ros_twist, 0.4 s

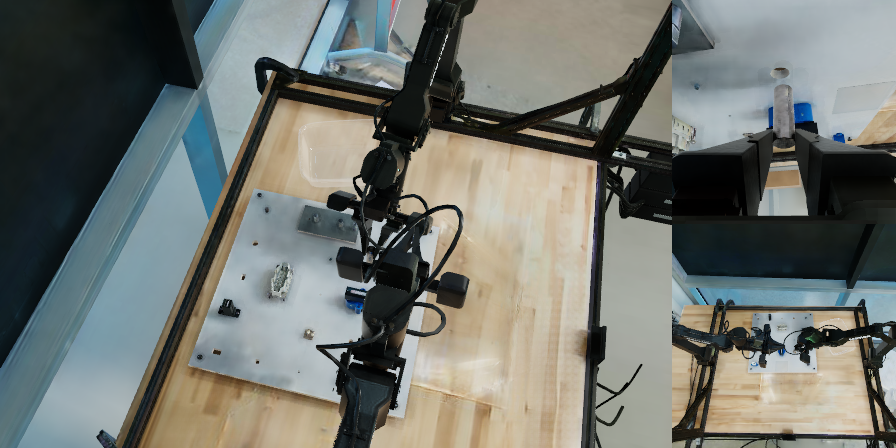R 424 -56 89, 70 -4 -71, 12 99 6, 15. Camera 986 29 1113, -50 -13 -85, -26 97 0

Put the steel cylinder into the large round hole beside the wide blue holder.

twist: {linear: {x: 0.002, y: 0.000, z: -0.020}, angular: {x: 0.00, y: 0.00, z: 0.00}}
gripper: {position: 0.000}
